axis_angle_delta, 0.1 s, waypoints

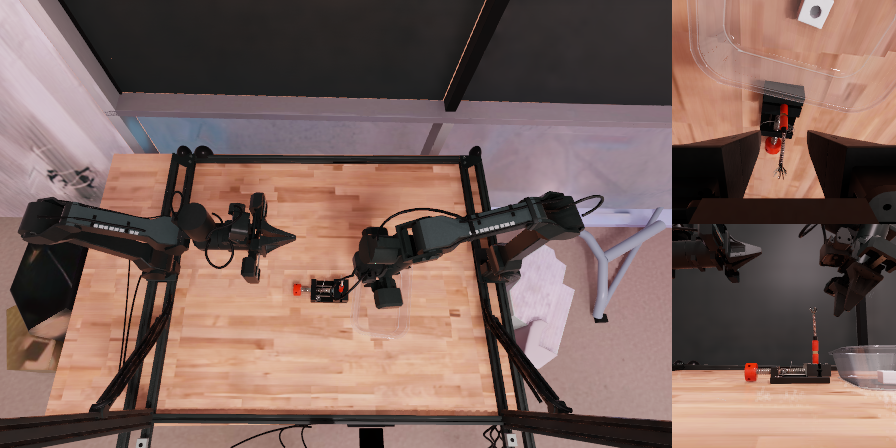R 364 50 138, 39 5 -92, -14 99 -1, 38. Camera 479 314 1043, -4 -40 -91, -100 0 4

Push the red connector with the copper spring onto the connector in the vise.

done
